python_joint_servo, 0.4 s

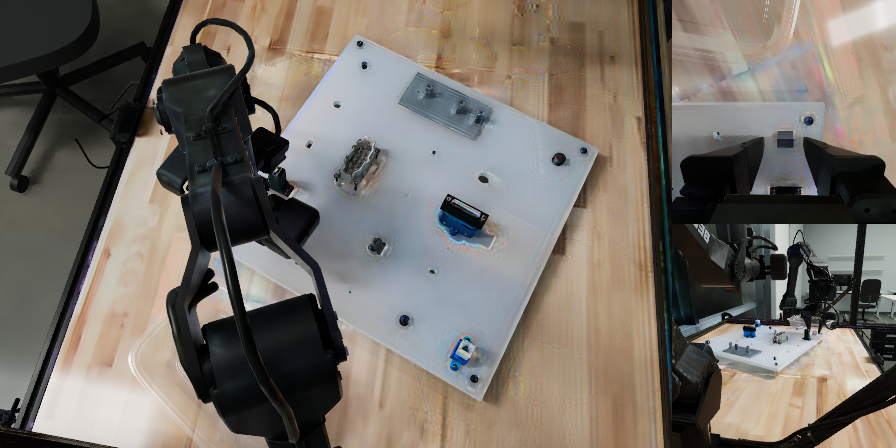R joints 27 112 80 -60 0 49, 308 162 52, -4 -1 -100, 37 93 -3, 39. Camera 50 10 708, 39 6 -92, 17 -99 1
arm.servo_j([0.479, 1.950, 1.388, -1.042, -0.004, 0.854])
arm.gripper.move(0.039)

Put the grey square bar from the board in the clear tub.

arm.servo_j([0.482, 1.960, 1.373, -1.020, 0.002, 0.858])
arm.gripper.move(0.000)
